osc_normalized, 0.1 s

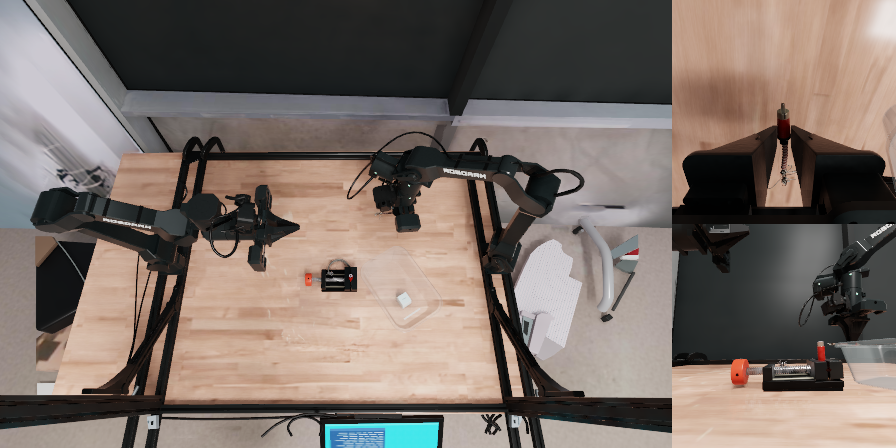R 277 -136 77, 6 0 -100, -11 99 -1, 10. Camera 452 344 1028, 0 -42 -91, -100 -1 0

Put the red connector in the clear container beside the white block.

[-0.002, 0.084, 0.018, 0.002, -0.004, 0.003, 1.00]
